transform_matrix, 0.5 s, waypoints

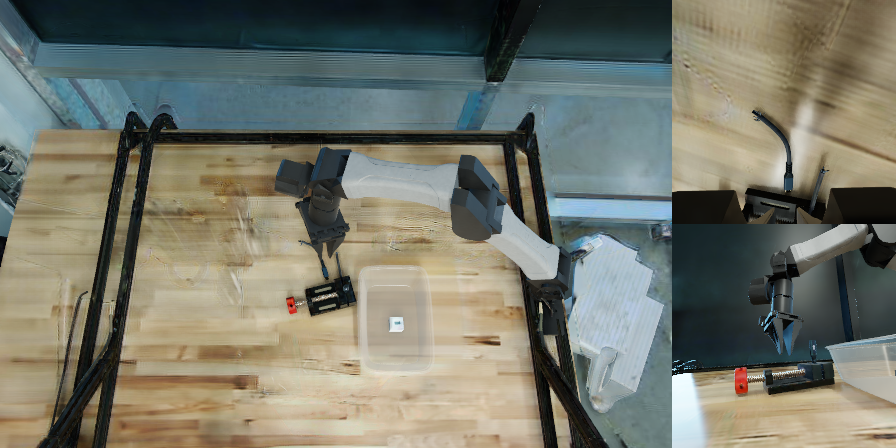R 462 -55 63, 12 17 -98, -93 -31 -17, 18. Camera 447 294 1083, -1 -38 -93, -100 0 1
matrix: 0.336 -0.935 0.116 0.462 -0.934 -0.315 0.169 -0.055 -0.122 -0.165 -0.979 0.063; gripper: 0.018

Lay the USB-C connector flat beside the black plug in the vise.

matrix: 0.340 -0.927 0.161 0.467 -0.934 -0.312 0.174 -0.051 -0.111 -0.209 -0.972 0.082
